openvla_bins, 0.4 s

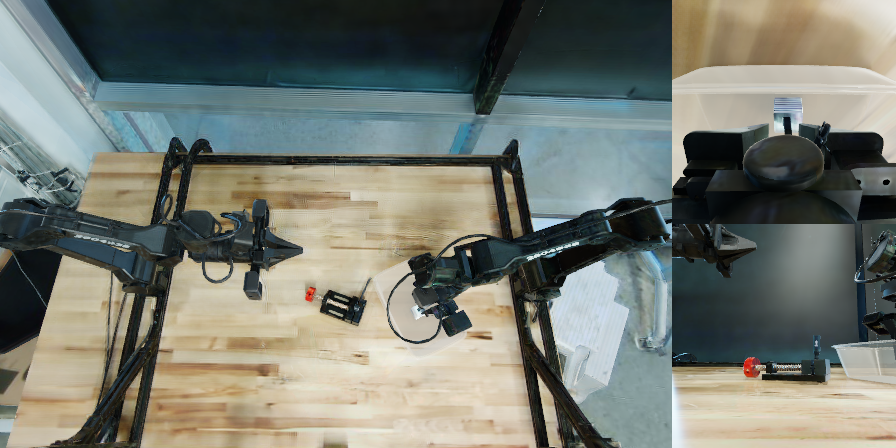R 202 190 997, -36 54 76, 42 82 -39, 27. Camera 1026, 0 -42 -91

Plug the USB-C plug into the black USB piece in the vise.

129 128 128 128 128 128 82
